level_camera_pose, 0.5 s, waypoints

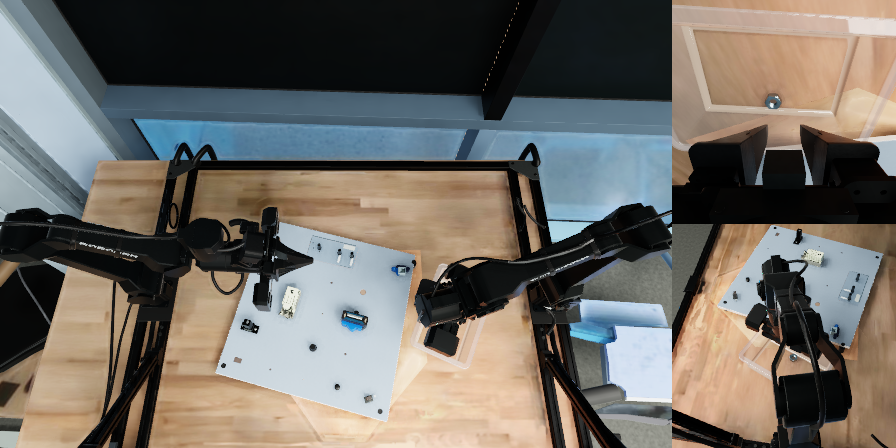R 217 976 248, -18 98 8, -37 1 -93, 32. Camera 1046, -1 90 43, 100 1 0
R554744312482598508463501407032

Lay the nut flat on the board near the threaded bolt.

R556757315481598509457500409032
